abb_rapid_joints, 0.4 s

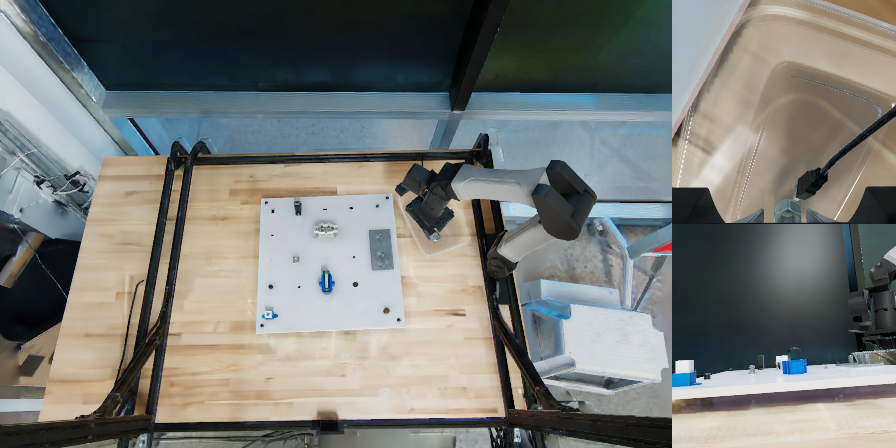R joints -36 84 45 -48 0 17, 161 -100 26, 4 -2 -100, -80 -60 -2, 37. Camera 432 317 1076, 0 -40 -92, -100 2 -1
MoveAbsJ [-36.0,84.0,44.6,-47.8,-0.3,16.9], vmax, fine, tool0;
g_MoveTo 36.5;

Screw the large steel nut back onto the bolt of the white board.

MoveAbsJ [-36.1,85.2,43.1,-47.5,-0.5,16.3], vmax, fine, tool0;
